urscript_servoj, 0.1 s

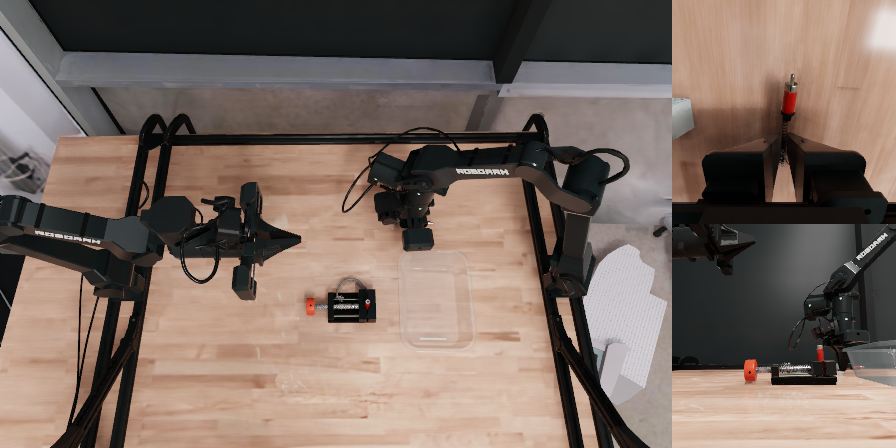R joints -25 111 70 -47 -1 -29, 314 -143 17, 4 0 -100, -7 100 0, 4. Camera 474 311 1012, 0 -41 -91, -100 0 0
servoj([-0.4346, 1.9331, 1.2232, -0.8279, -0.0225, -0.5072])
rq_move(241)

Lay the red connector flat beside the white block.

rq_move(255)
